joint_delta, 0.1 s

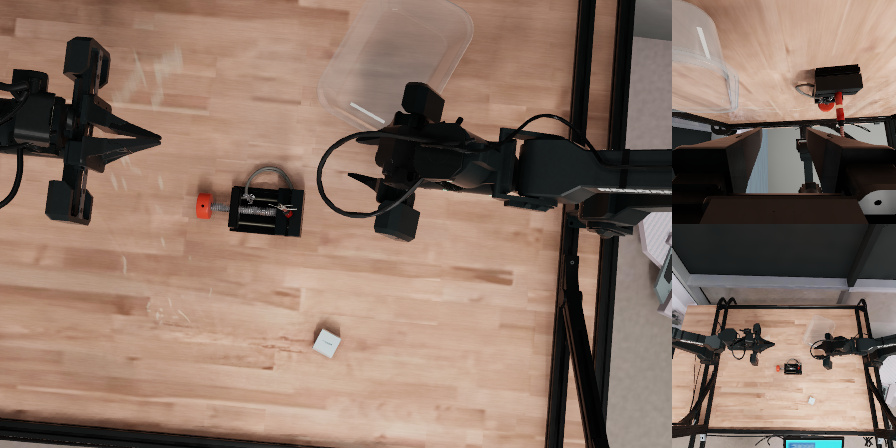R joints -2 65 22 8 3 5, 322 -21 102, 82 -9 -57, 13 99 3, 41. Camera 336 136 1054, 1 -7 -100, -100 -10 0

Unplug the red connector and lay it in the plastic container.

R557530452640496480499
